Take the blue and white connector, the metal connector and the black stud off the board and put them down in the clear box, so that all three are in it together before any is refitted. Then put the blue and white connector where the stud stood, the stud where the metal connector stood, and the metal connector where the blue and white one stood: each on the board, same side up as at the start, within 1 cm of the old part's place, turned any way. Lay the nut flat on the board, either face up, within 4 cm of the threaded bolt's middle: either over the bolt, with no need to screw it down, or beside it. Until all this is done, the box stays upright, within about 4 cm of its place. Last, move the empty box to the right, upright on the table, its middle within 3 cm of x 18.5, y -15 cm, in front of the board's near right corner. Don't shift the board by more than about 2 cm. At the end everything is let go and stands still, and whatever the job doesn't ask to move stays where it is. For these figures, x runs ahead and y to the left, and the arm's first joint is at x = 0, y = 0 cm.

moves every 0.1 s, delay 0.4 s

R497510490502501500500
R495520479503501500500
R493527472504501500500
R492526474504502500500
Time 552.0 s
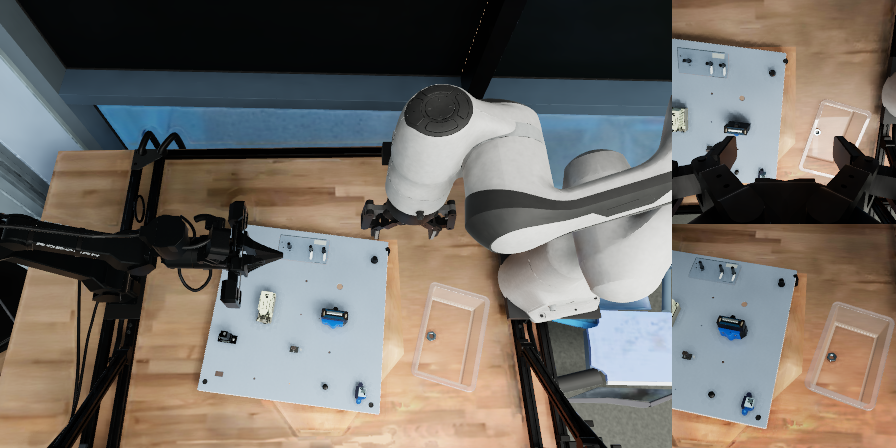C567 R532686328502600497600498499085e647599330

R492522477504503500494
R493523475504502500494
R493524475504502500490
R493524475504502500495
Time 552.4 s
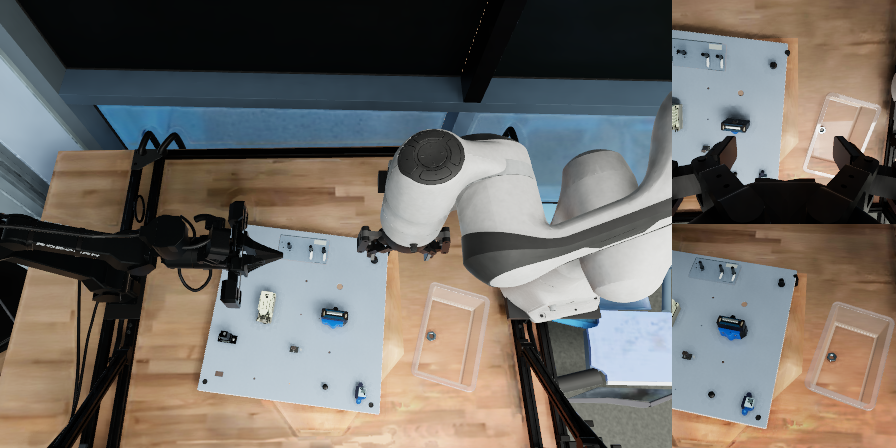C567 R530694320503600502600497498085e643597329

R493524475504502500491
R492523475504502500495
R492523476504502500489
R492524476504501500493
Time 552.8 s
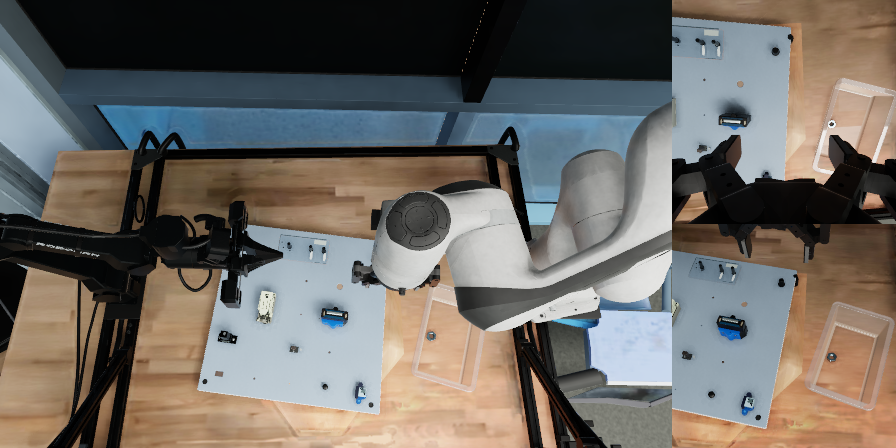C567 R527704310503600508600497494076e633594326

R492524476504501500489
R492524476504502500494
R491523476504502500491
R491523476504502500495
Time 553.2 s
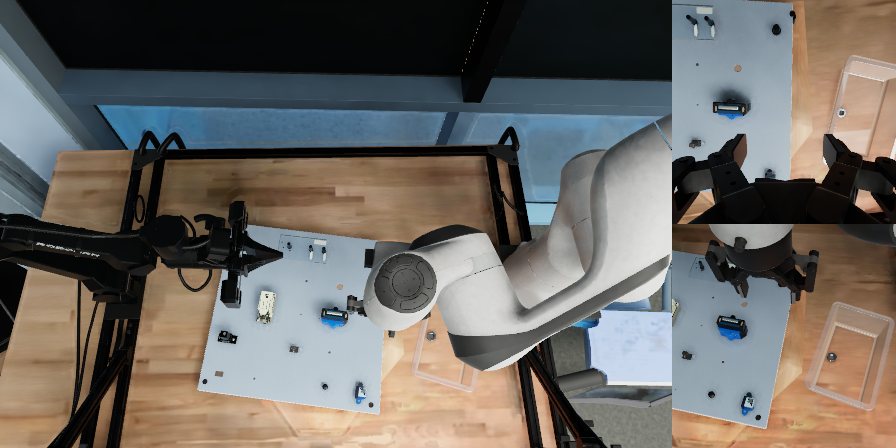C567 R525714300504599513600497492066e621592323

R491524476505502500490
R491524476505502500494
R491524475504502501490
R492522476504501501495
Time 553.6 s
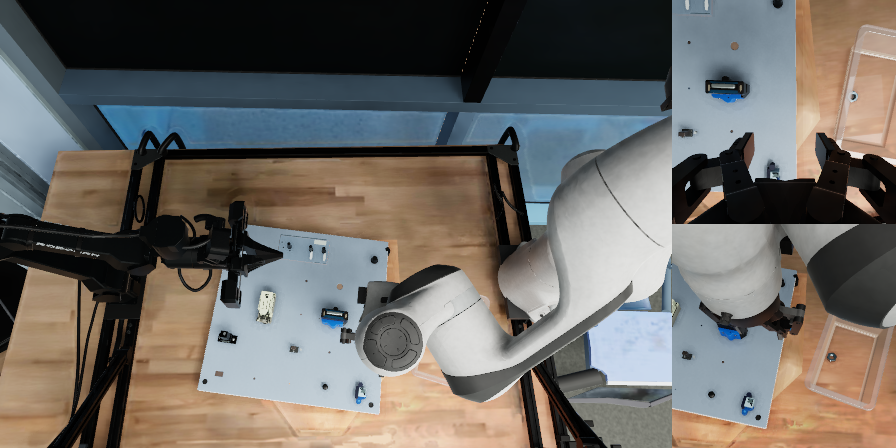C567 R522724290504598518599498489053e606592320

R495513486
R496511488502501500500
R495510490502502500500
R496514486503501500500
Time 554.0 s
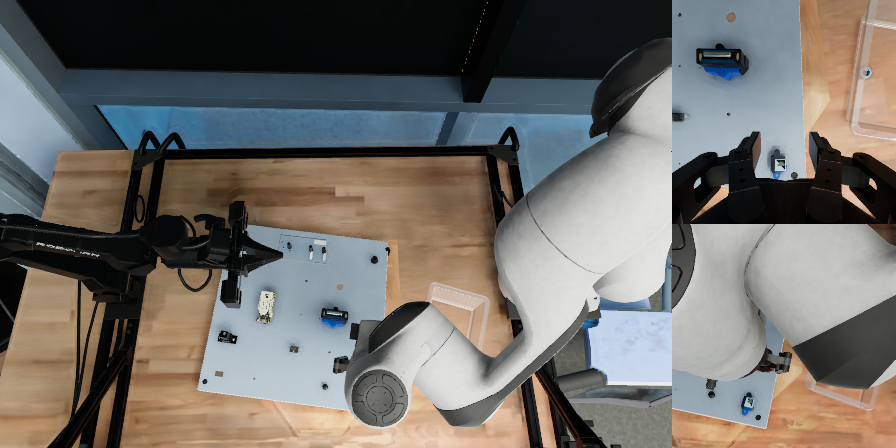C567 R519734280505597524599499487042e590595318

R496512489
R496507493
R497505495502501500500
R498506494
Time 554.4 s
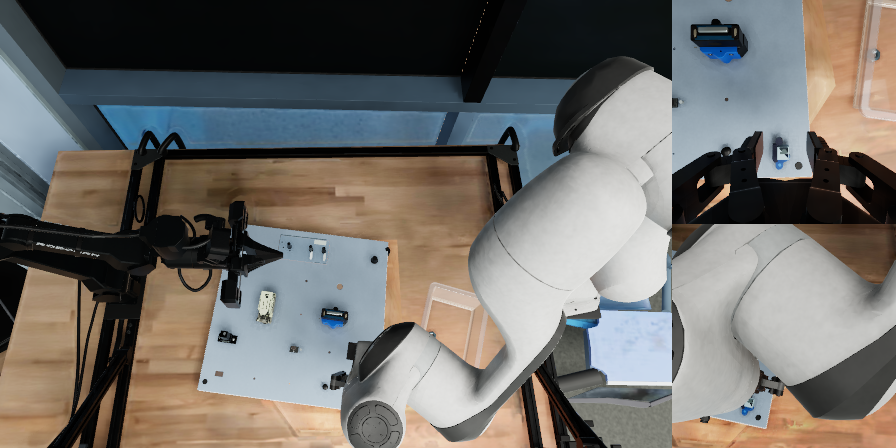C567 R518739274505596527599499485040e582599316

R497506494
R497506495
R497506496501500500500
R498505495
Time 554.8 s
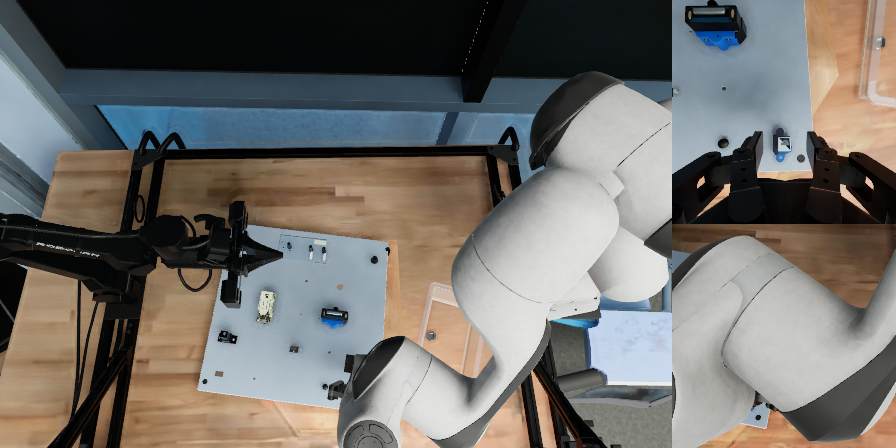C567 R517742271505596529599499485040e577601314

R498503498
hold
hold
hold
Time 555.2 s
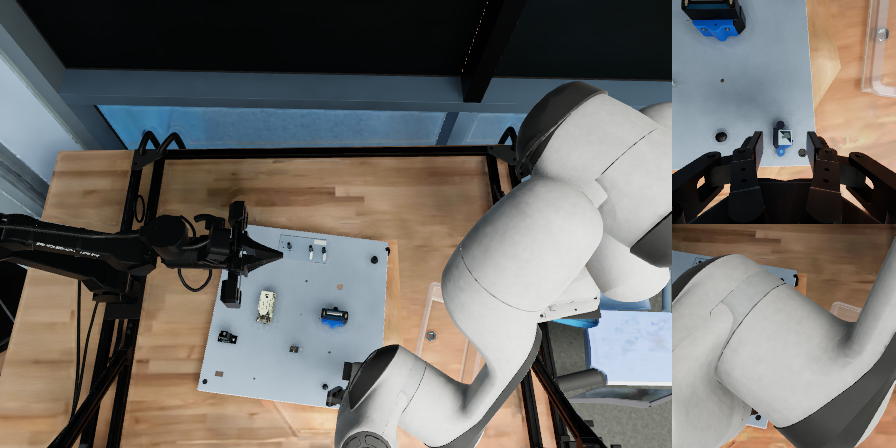C567 R517744269505595530599499484040e574603313

hold
R500508500
R499515500
R499517499
R498513499
R498506499
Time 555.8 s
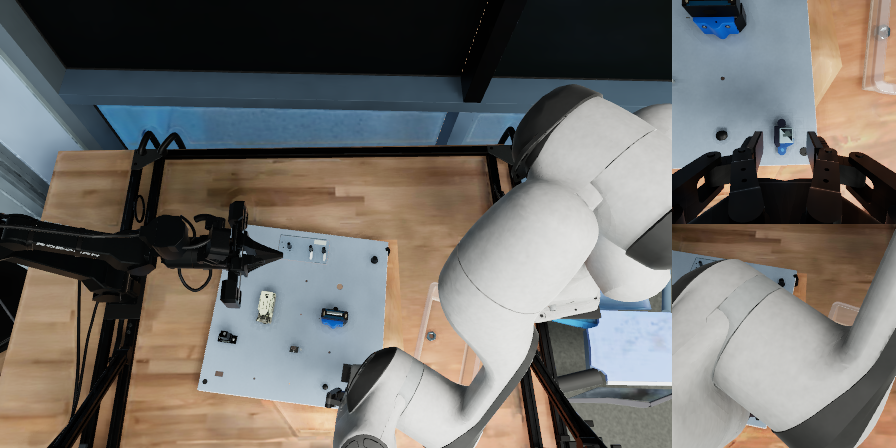C567 R516745268505595530599499484040e573604313

R499505499
R499507499
R499508499
R499508499
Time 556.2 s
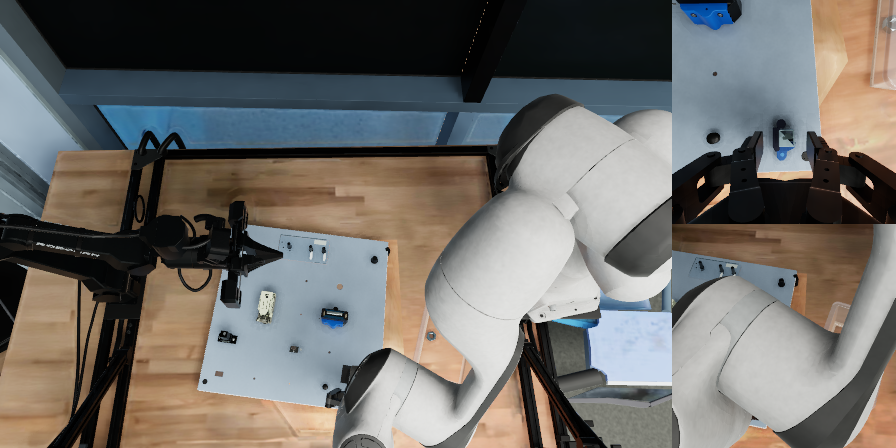C567 R516750268506595530599499484040e569606312

R499507500
R499504500
R499502499
R499500499500500501460
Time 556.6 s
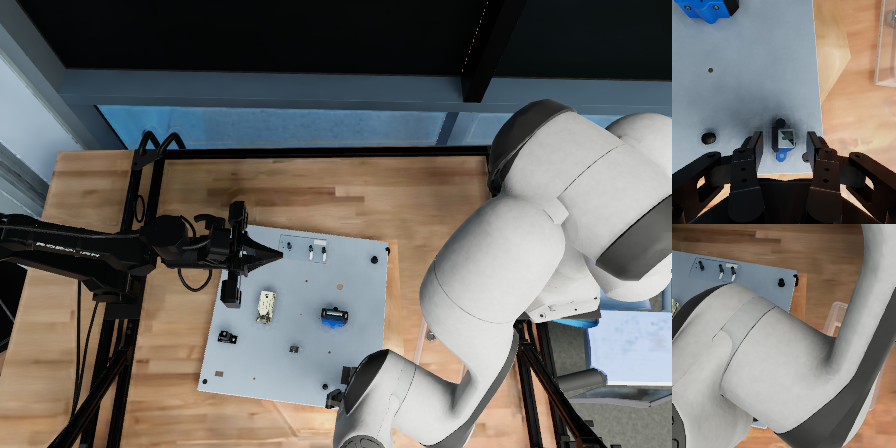C567 R516753268506595530599499484040e567608311

R499500499500500501460
R500500500500500500463
R500500500500500500473
R500500500500500500478
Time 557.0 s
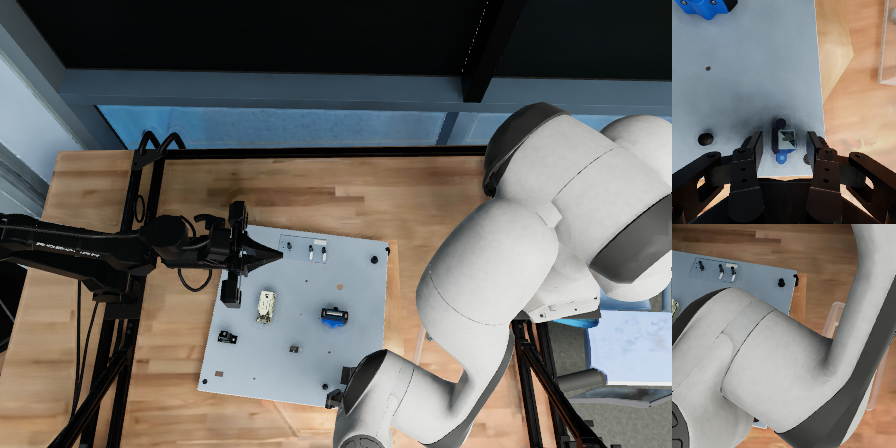C567 R516754268505595530599499484039e566609311

R500500500500500500478
R500492500500500500478
R500483500
R513473509499507500490
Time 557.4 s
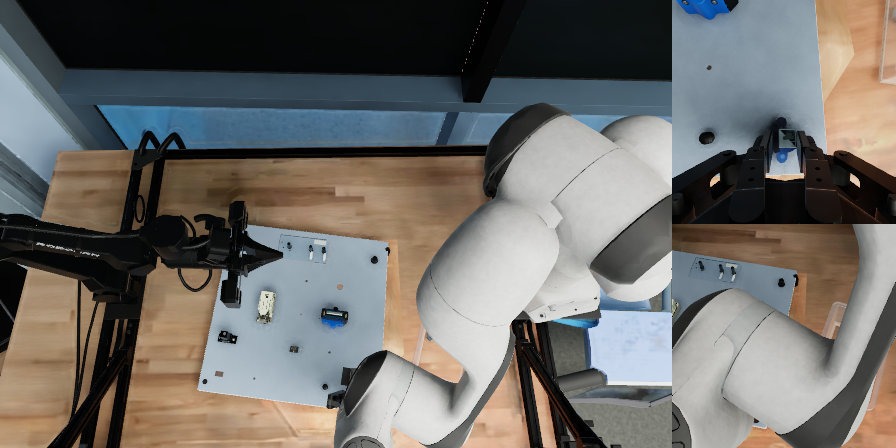C567 R516754268505595530599500484022e567608311

R527468517499513501490
R536480522499514500490
R533491519499512501490
R530498517498512500490
R529498519498512500490
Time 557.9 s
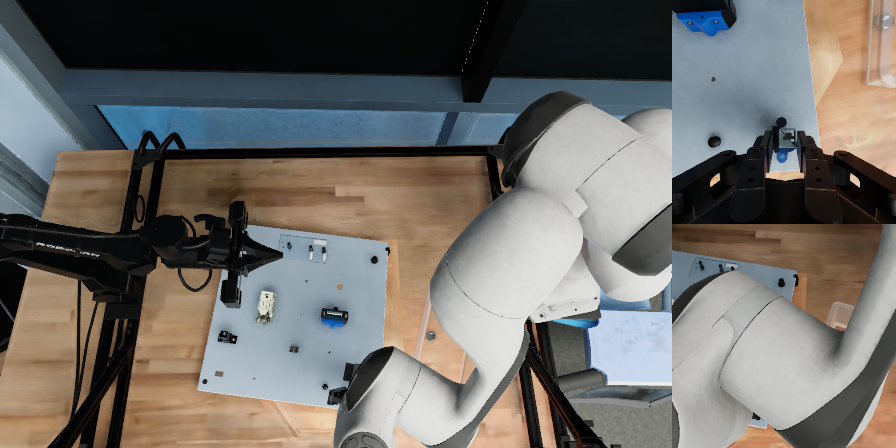C567 R519747270507595529597500477022e572604312

R530496519499512500490
R531496517500512501490
R531497517500512500490
R530498518499512500490
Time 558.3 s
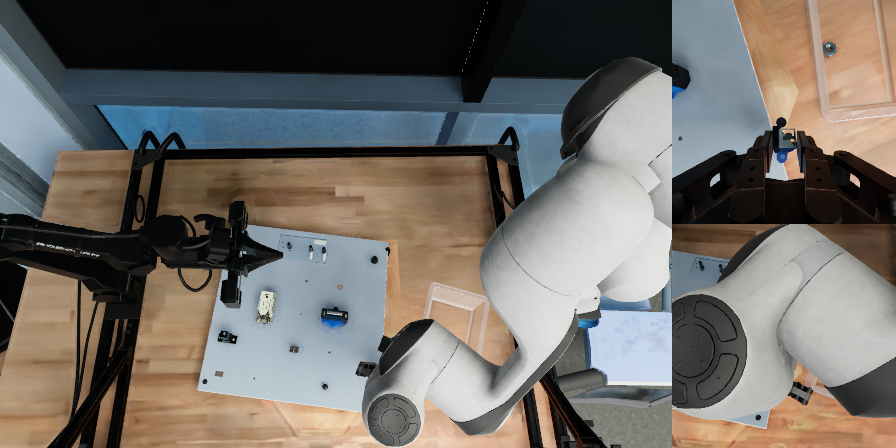C567 R532743279512596526591500459022e586597316

R529499518499512500490
R530501518500512500490
R530503519501512500490
R529505517500512500490
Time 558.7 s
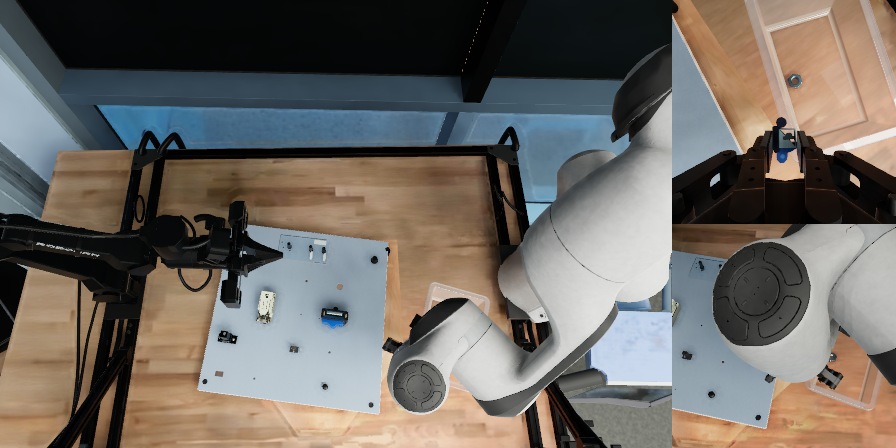C567 R544742286516596523582500443022e598594317

R528510517500512500490
R527514517500512500490
R522520513501510500490
R515522509501508499490
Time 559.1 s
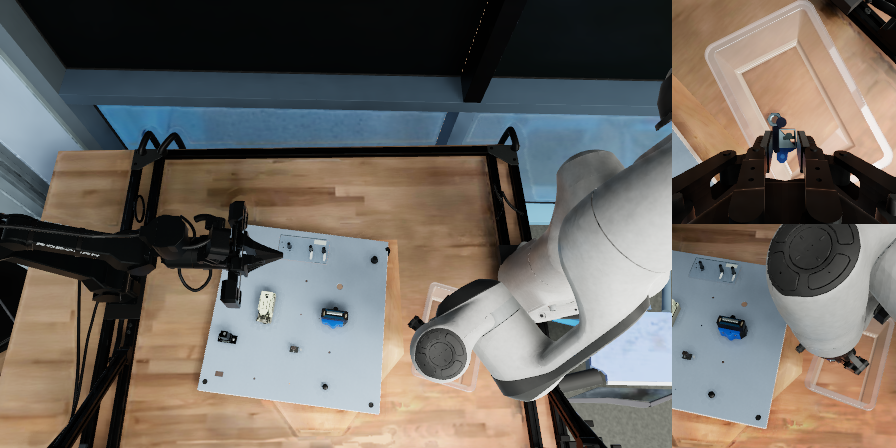C567 R556743294521596520570500429022e608592319

R509519505500506499490
R503516503500505500490
R502513502501504501490
R503513501501503500490
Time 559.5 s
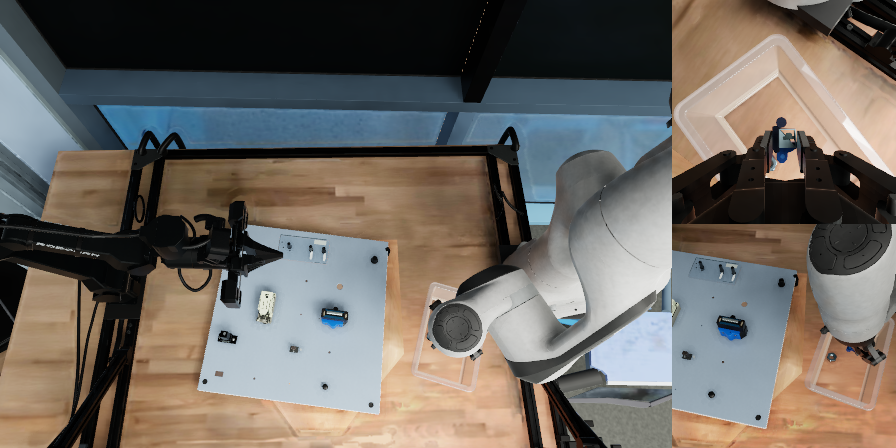C567 R567749300524595517558500418022e609592319

R501512500
R499508500500501500490
R499507500
R500507500
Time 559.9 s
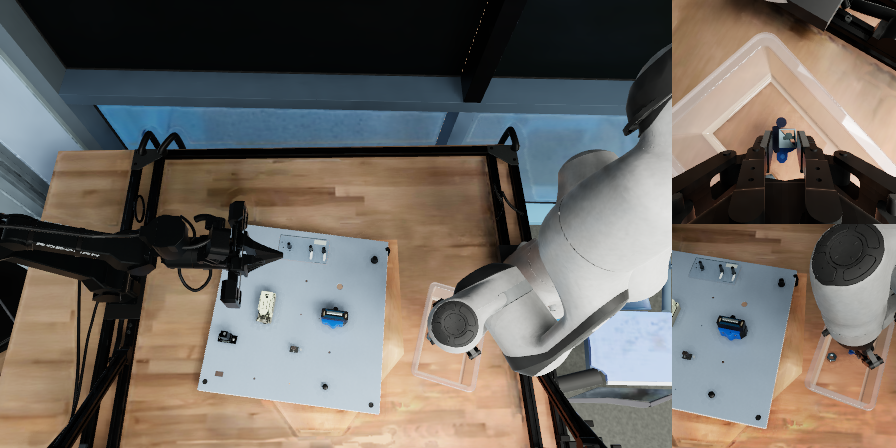C567 R569756302526595516552500414022e599593318

R500507500
R500507500
R499504500
R499502500
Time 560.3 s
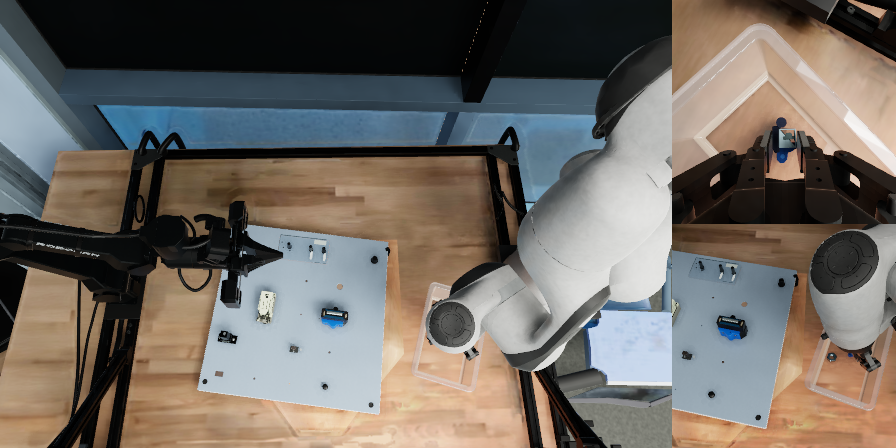C567 R569759302526595515550500414022e592595318

R500500499500500500515
R500500500500500500515
R501501500500500500515
R501501500500500500509
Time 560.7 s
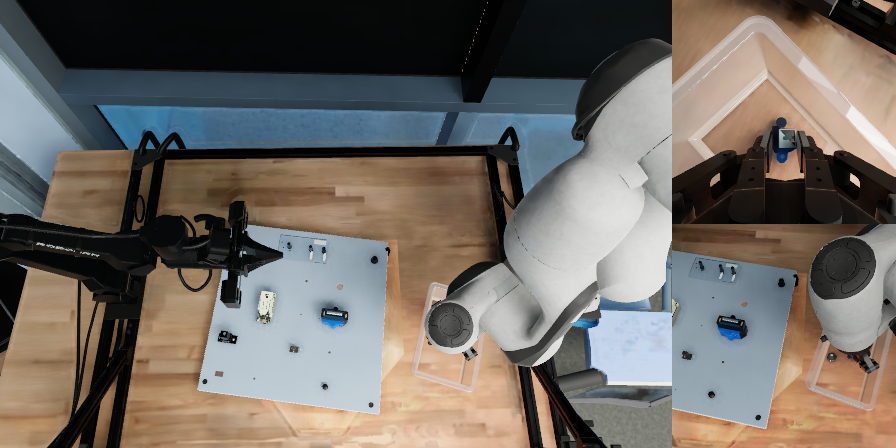C567 R569761302527595515550500414022e587596319

hold
hold
hold
R500489500
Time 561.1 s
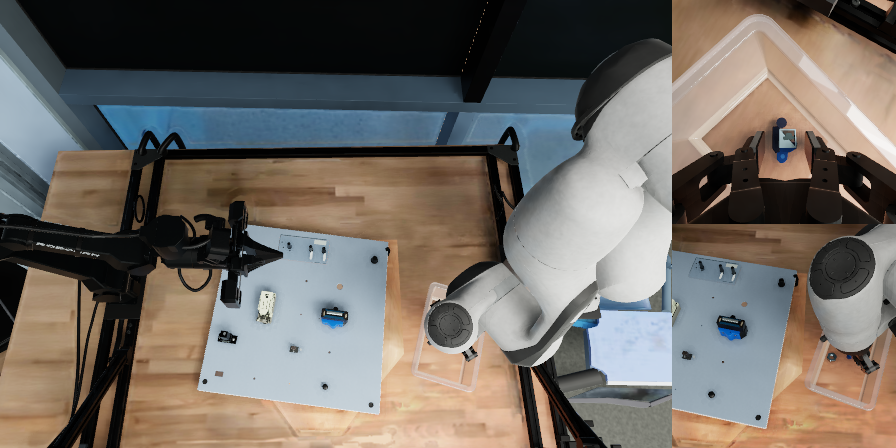C567 R569762302527595515550500414037e587596319

R500478500
R495461500500496500500
R491454499499492500500
R479459496498490500500
R469467495497490500500
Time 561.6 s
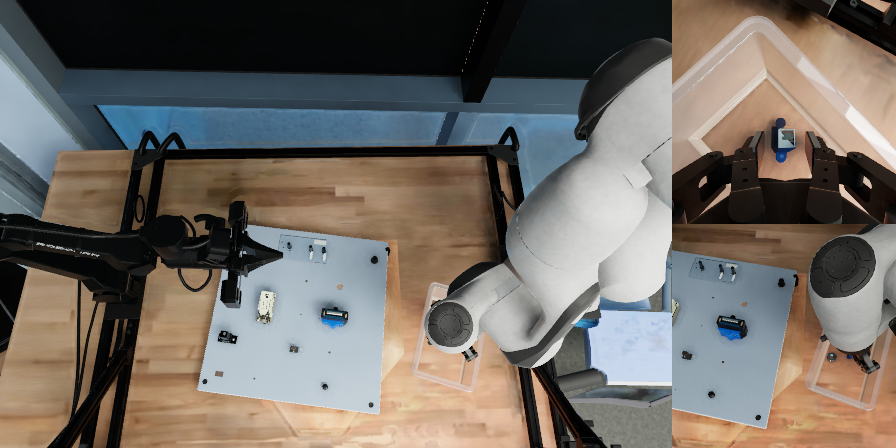C567 R569760302527595515550499413038e592595319

R464480495497491500500
R466487496497491500500
R468494495498491501500
R467496495498491501500
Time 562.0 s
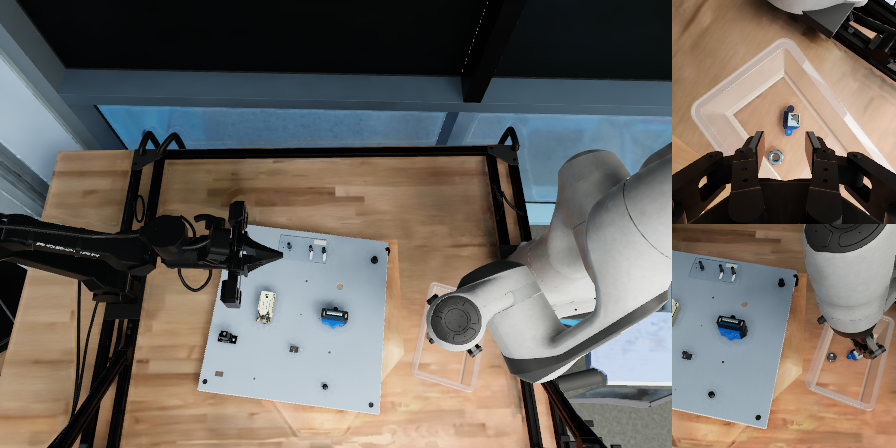C567 R562743301523596516560499420038e617592320

R464497496498491501495
R465498496498491500495
R465500495499491500500
R464502495499491501500
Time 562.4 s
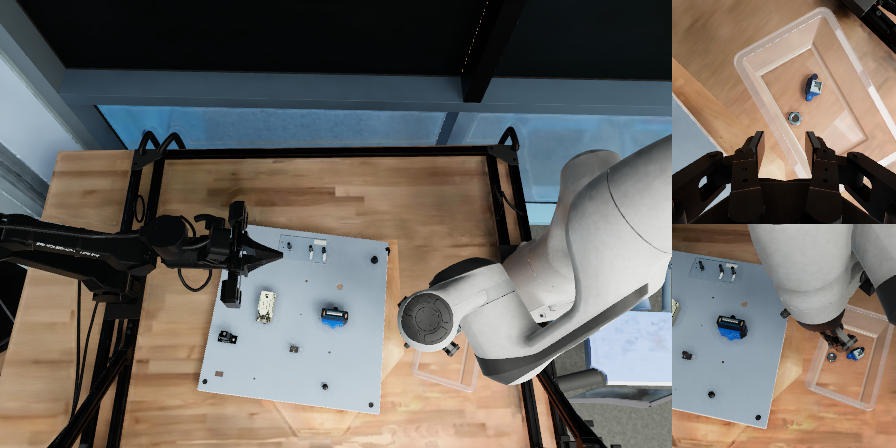C567 R548738299519597515570497429038e612592320

R464503495499491501500
R465503495499491501500
R465503495499491500500
R465504494499491501500
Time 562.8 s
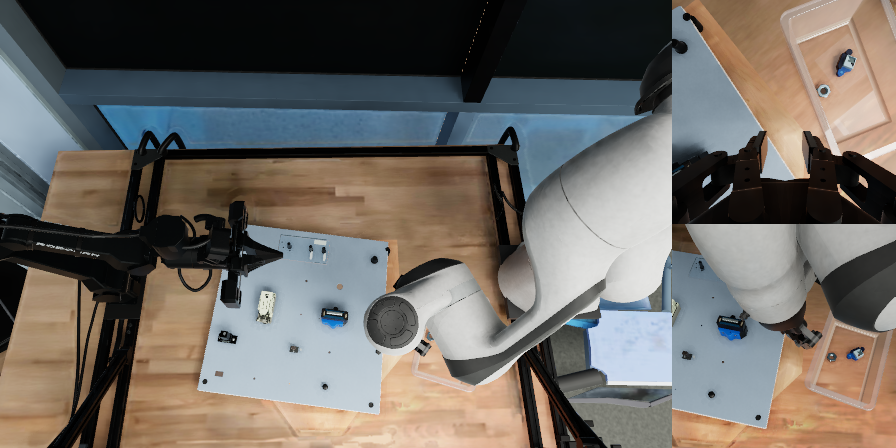C567 R533737297516598515579497439033e600593321

R465504495499491501500
R465504495499490501500
R464503495499490500495
R464503495499491500495
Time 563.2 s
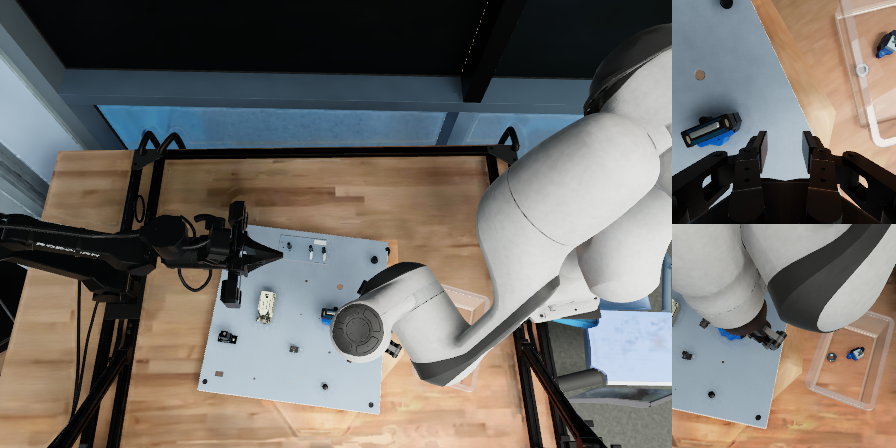C567 R518739295512598516587497450033e588596322

R465503495499491501495
R467503495500492501500
R480502497500495500500
R483502496500495500500
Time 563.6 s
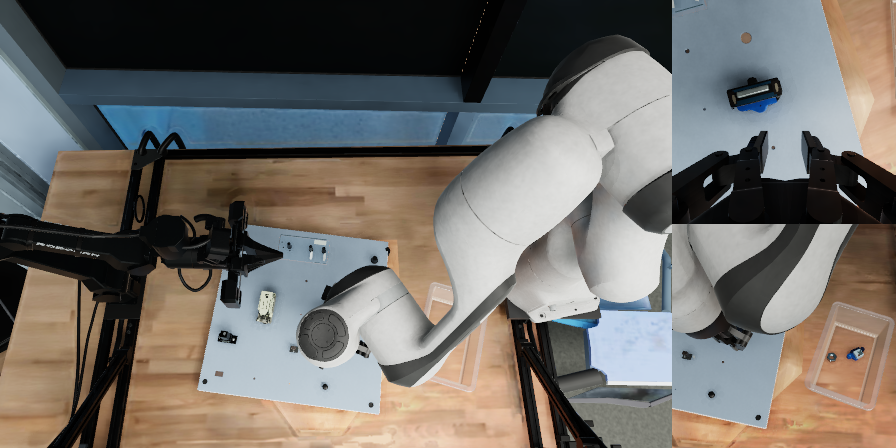C567 R503741294508598515593498463030e578600322

R484500496500495500500
R482500496500496501500
R485502498500496500500
R492500499
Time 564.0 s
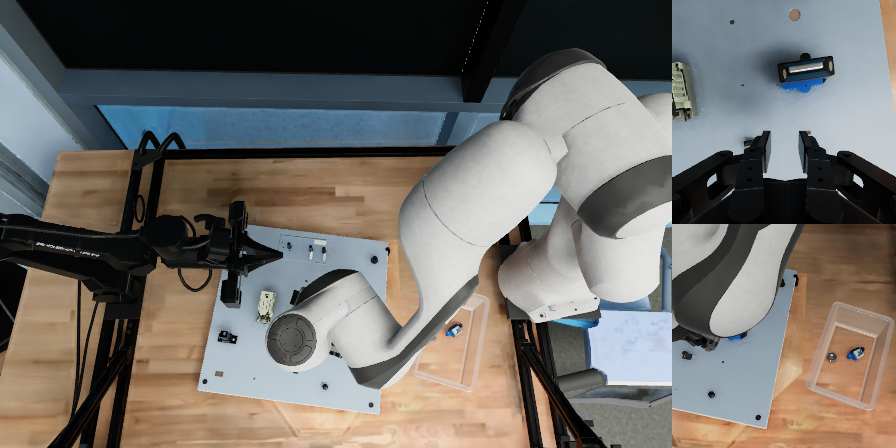C567 R492742292506599515596499473026e569604323

R493499498500498500500
R493499498
R492501498500498500500
R493501498500497500500
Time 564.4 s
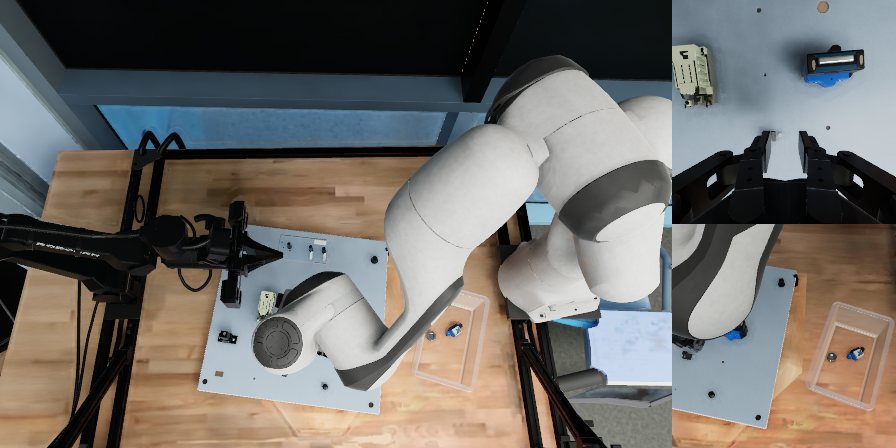C567 R486743292504599515598500478026e566607323

R493500498
R492499497500498500500
R495500498
hold
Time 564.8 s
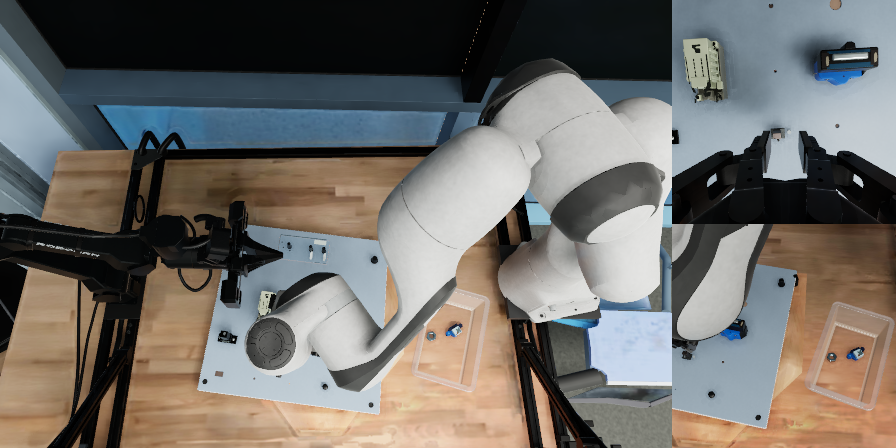C567 R483743291503599515598500481026e564608323

hold
R500498499
R500498499
hold
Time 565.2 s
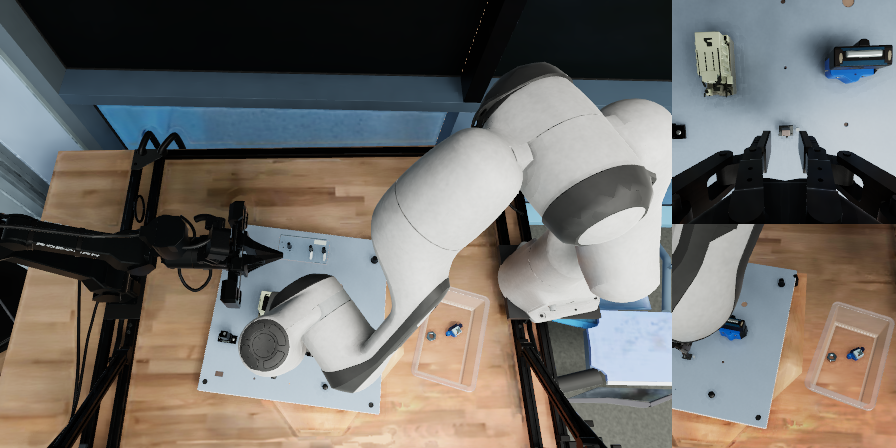C567 R481743291503599515599500483026e563609323

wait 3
R501508499
R501515499
R500519499
R498515500
R498508500
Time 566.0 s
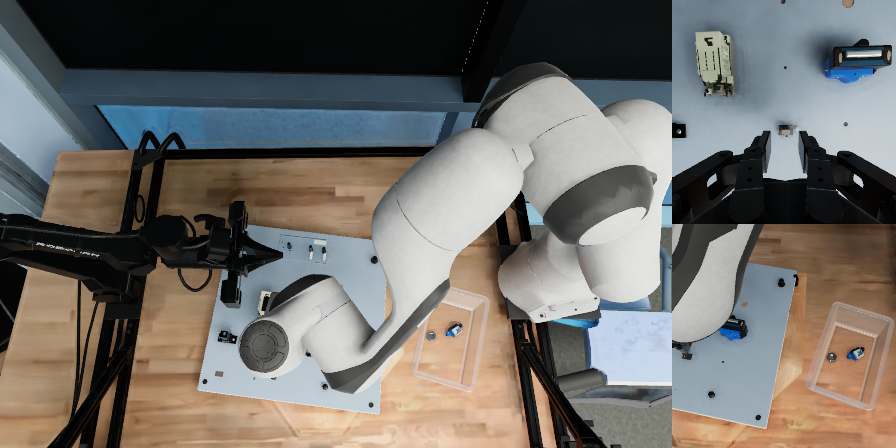C567 R481743291503599516599500483026e563609322

R498507499
R499508499
R498510499
R498509499
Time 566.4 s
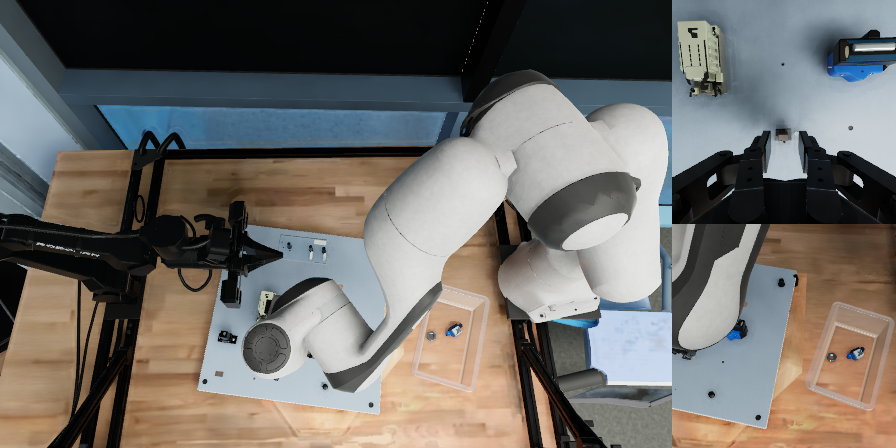C567 R481749291503599515599499483026e560611322

R499508499
R499505500500499501474
R499502500500499501474
R499501500500500500477
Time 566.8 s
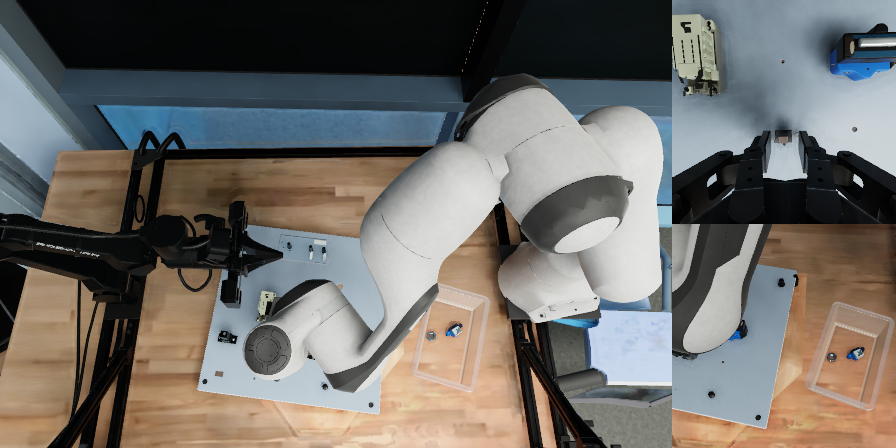C567 R481752291503599515599499483026e558613322

R500501500500500500487
R500501500500500500490
R500501500500500500490
R500493500500500500490
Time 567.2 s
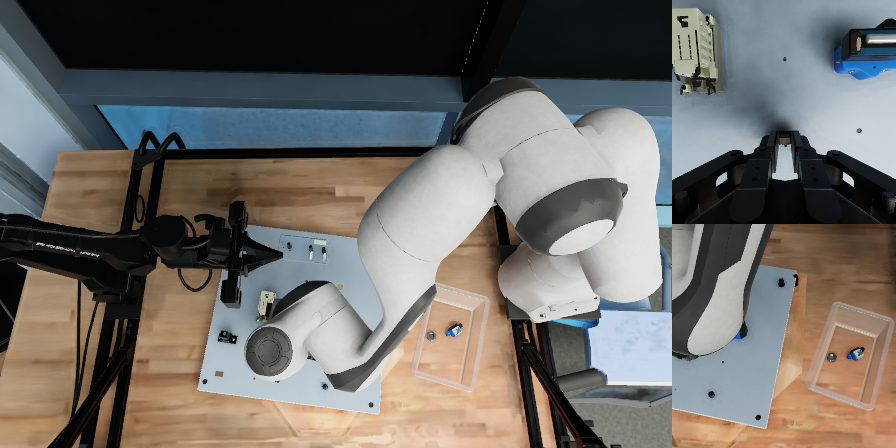C567 R481753291503599516599500484012e558613321

R500484500
R515473499500501500490
R530466498500502500490
R540478497499502500490
R536489497499502500490
R532497498499502500490
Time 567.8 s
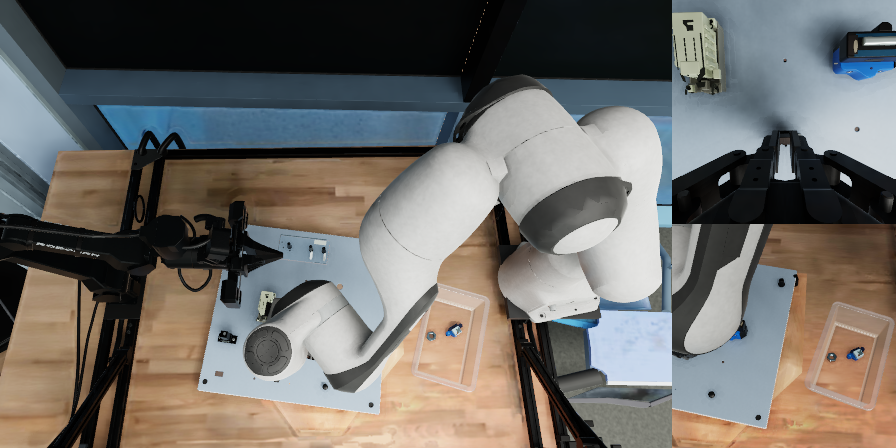C567 R481750291503599516599500483010e560612321

R533496497500502500490
R535494497500502501490
R535494497500502500490
R534495497499502500490
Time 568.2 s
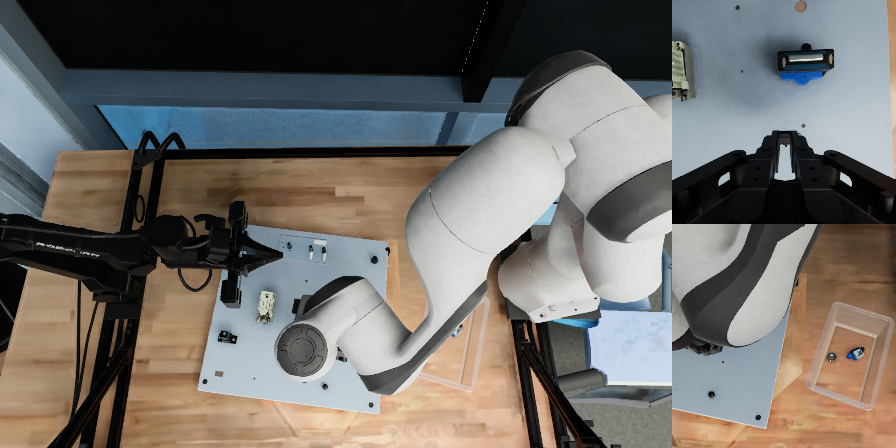C567 R495742289503599516598500481010e572603321

R533495497499503500490
R534495497
R535496497500502501490
R534496497
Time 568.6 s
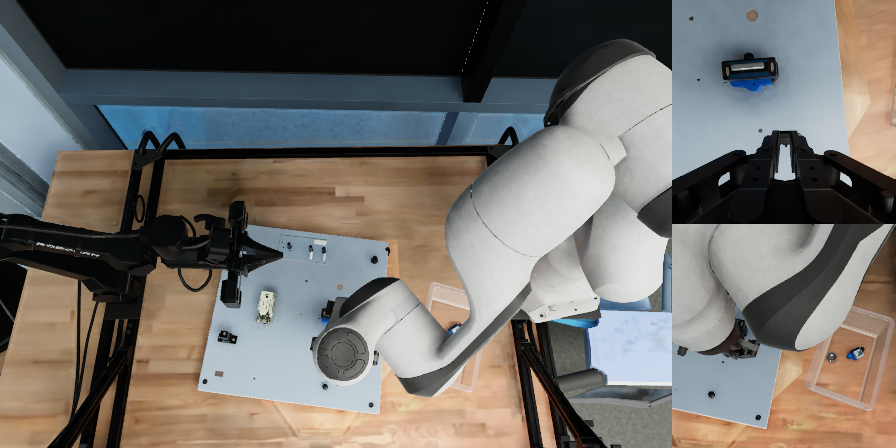C567 R509740288504599516598500478010e582598320

R534497497500502500490
R534498497
R534499497499502500490
R534501497499503501490
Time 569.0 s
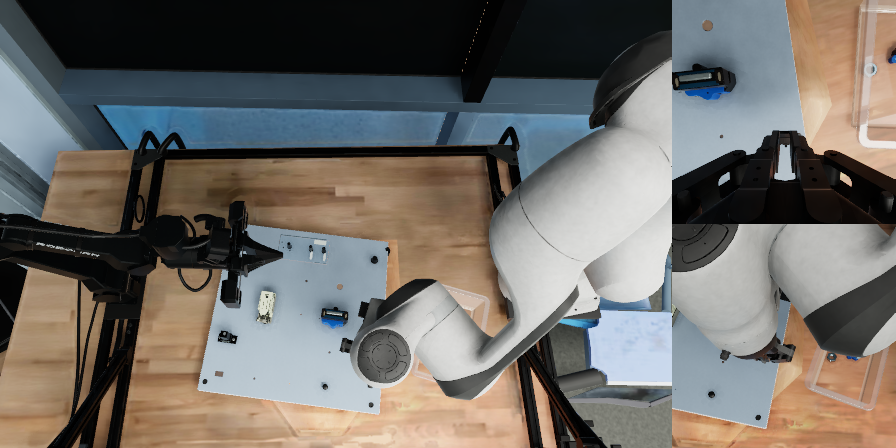C567 R523739287504599516597500475010e592595319

R534503498
R533506497500502501490
R533508497
R530513498500502500490
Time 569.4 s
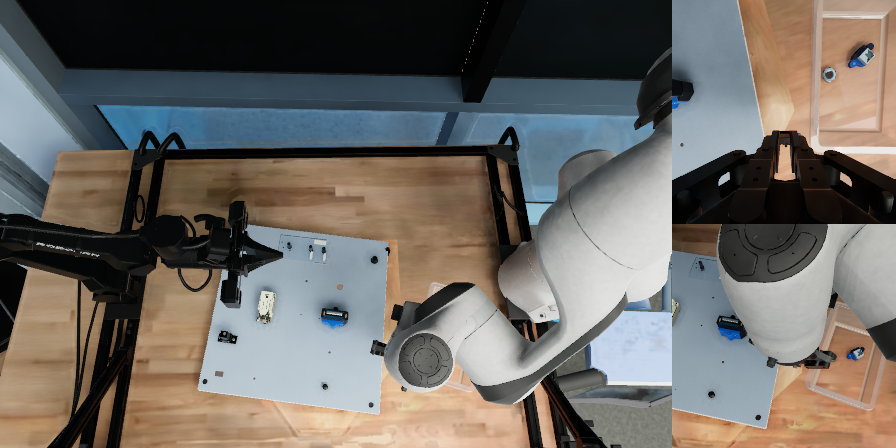C567 R537738286505599515596499472010e603593319

R528517498
R521523498499502500490
R516524497
R509519499
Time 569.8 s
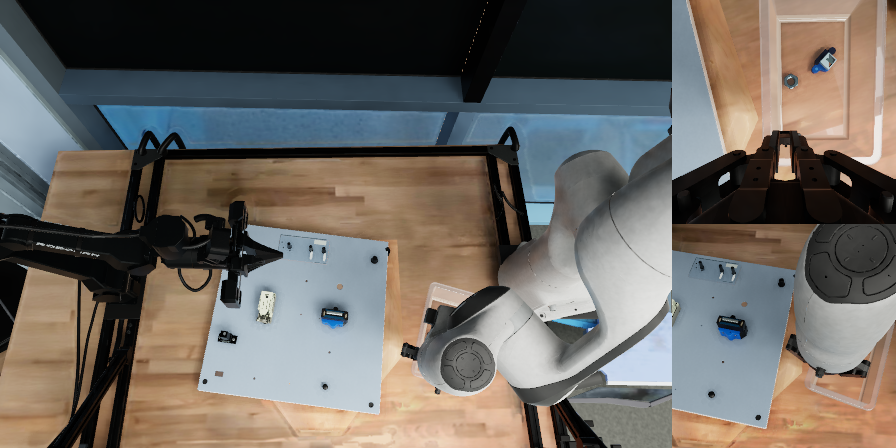C567 R551742284505599515595500470010e610592318

R503515500500501501490
R500513500
R501514499
R500512499
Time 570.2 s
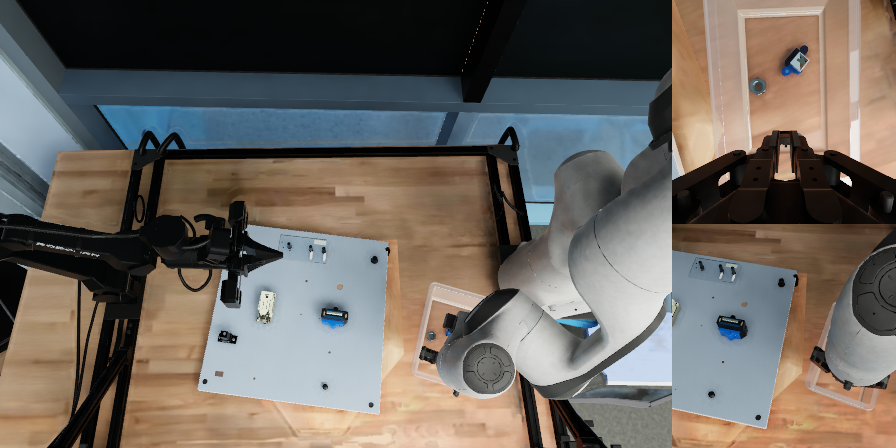C567 R560750284506599515595499468010e604593316

R499508499
R500507500
R500507499
R499508499
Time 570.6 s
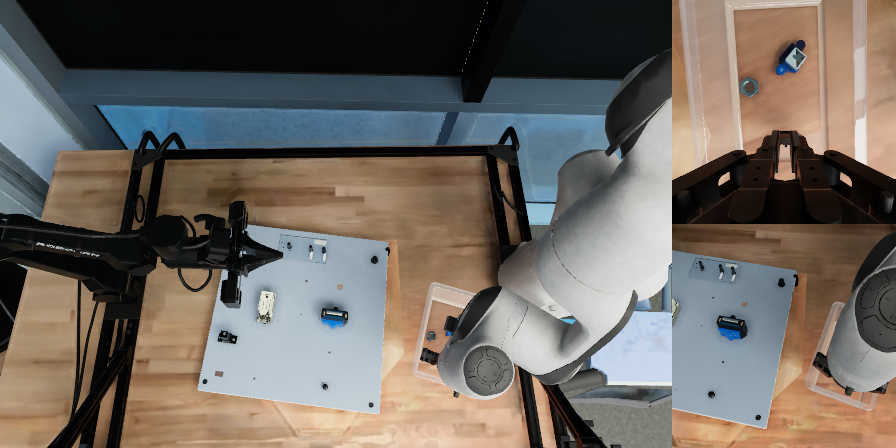C567 R561756284506599515594500467010e594595316

R499507499
R499504500
hold
R500500499500501500516
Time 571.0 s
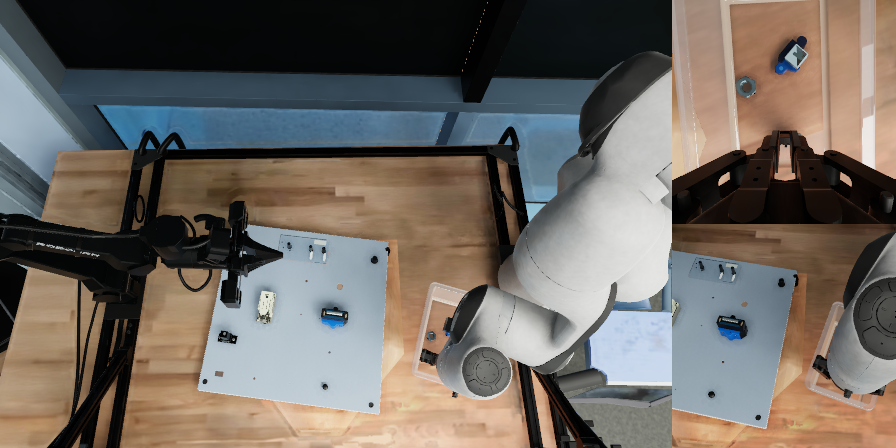C567 R561759284505599515594500467010e588596316

R500500499500501500516
R499500499500500500516
R500500499500500500507
hold
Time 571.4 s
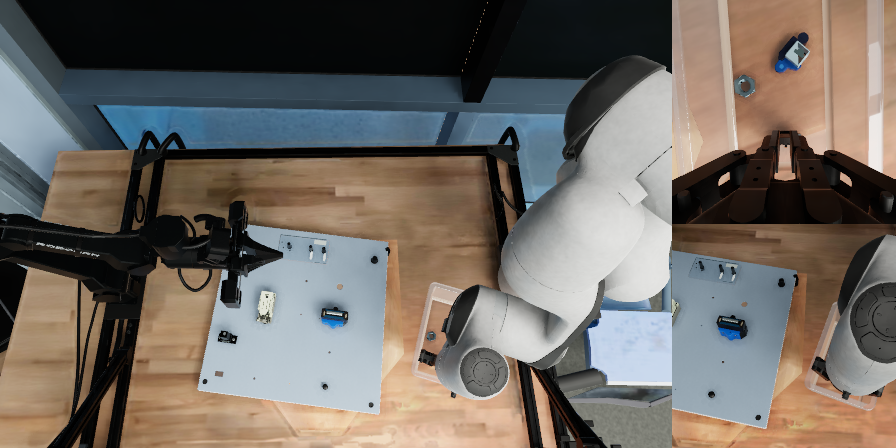C567 R561760284505599515594500467010e585597316

hold
hold
R500489500
R500478500
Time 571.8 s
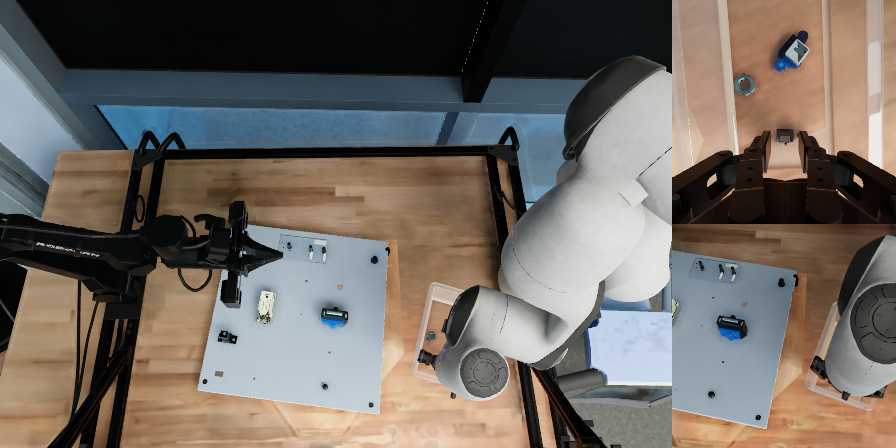C567 R561760283505599515594500466026e587597315

R496462507501502500500
R495456513501505500500
R489462521501507499500e566494512
R484470527501507499500
R482487532501507498500
R480494531500506498500
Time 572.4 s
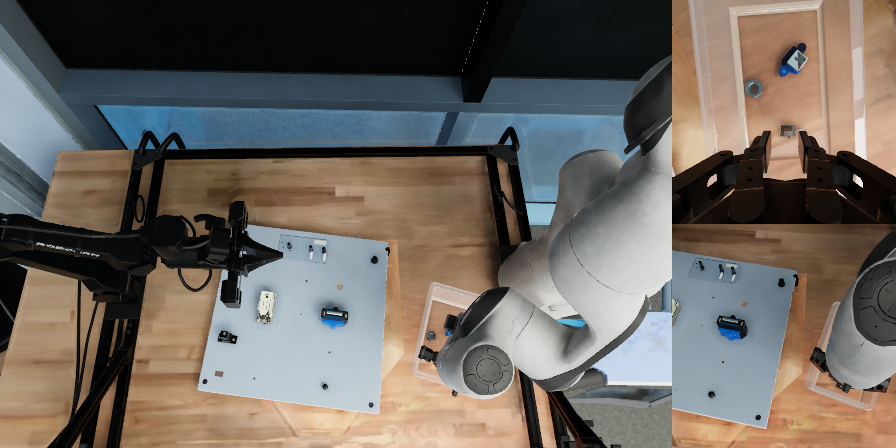C567 R560751285506599515593500463026e602593316

R480495529501505500500
R481496529502505500500
R481499531502506499500
R480501531502506499500
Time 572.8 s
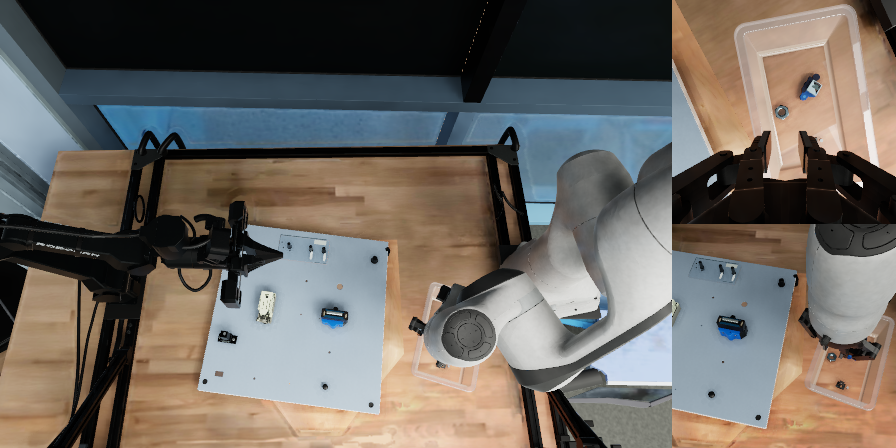C567 R554740296510598515588498453026e618592320

R480503530501506499500
R481504529501506500500
R481504529502506500500
R480504529502506499500
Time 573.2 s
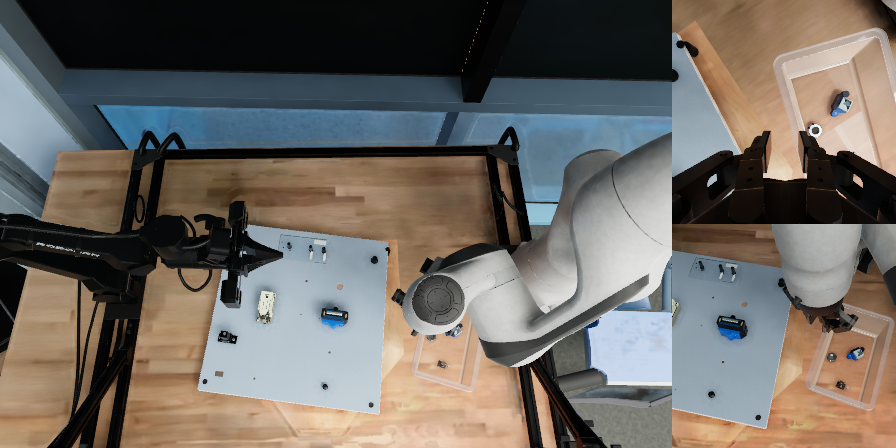C567 R546739308512598516584499445026e615592321

R480504529502506499500
R480503530502506499500
R488502518501503500500
R490502515501502500500
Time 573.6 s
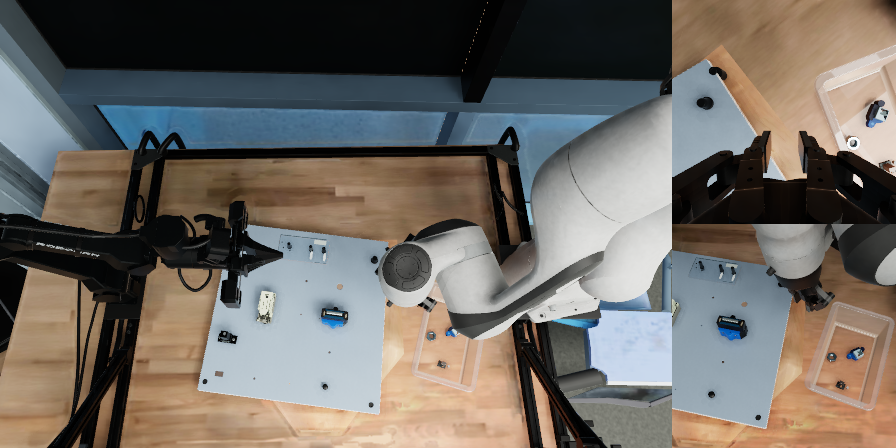C567 R539741320515598516578499438026e606592323

R490502515501503500500
R488502520501504500500
R492502513
R495501508501501500500
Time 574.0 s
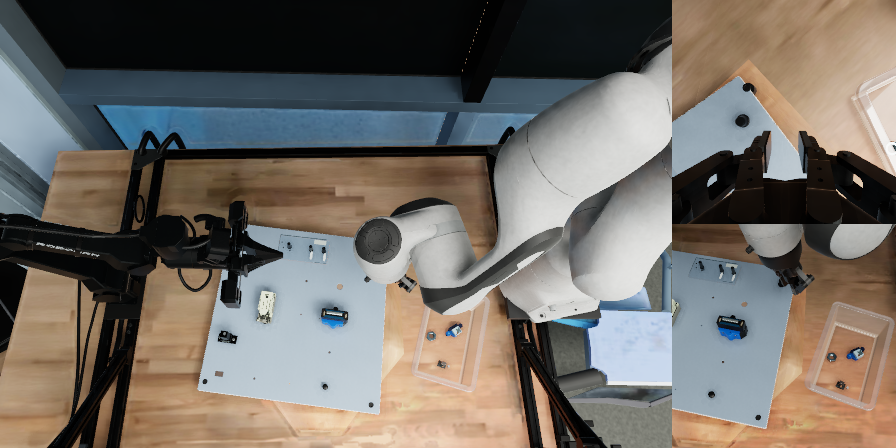C567 R532742330517597516574499432026e598593326

R495500508
R493501510501502499500
R494501509
R495501507501501500500
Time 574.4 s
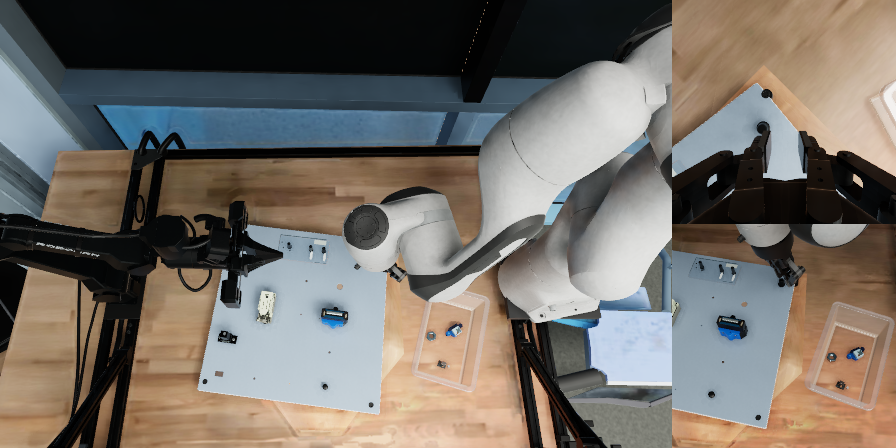C567 R529743335518597516571499429026e594594329

R496500507
R496501508501501500500
R496501507
R497501504
